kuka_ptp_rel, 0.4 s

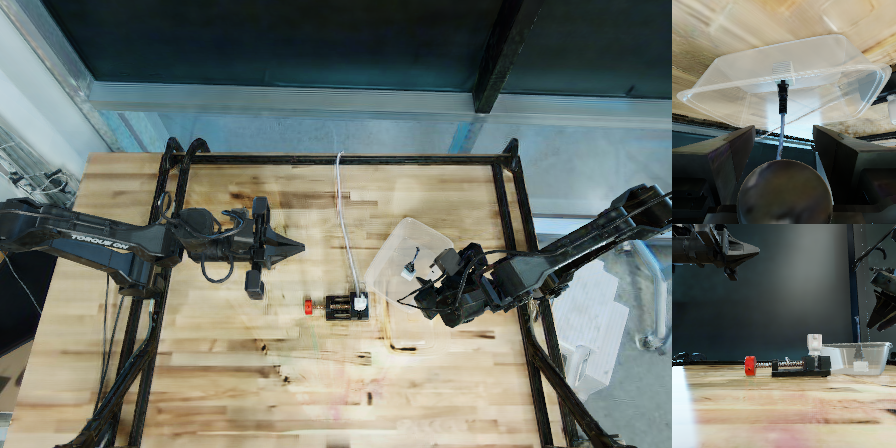R joints 24 73 38 -38 41 64, 264 -8 105, 47 -51 -72, 74 68 1, 55. Camera 480 312 1023, -1 -43 -90, -100 0 1

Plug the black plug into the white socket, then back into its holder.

PTP_REL {A1 -0.49, A2 0.71, A3 -1.28, A4 2.44, A5 -0.16, A6 -0.63}
GRIP(54.4)
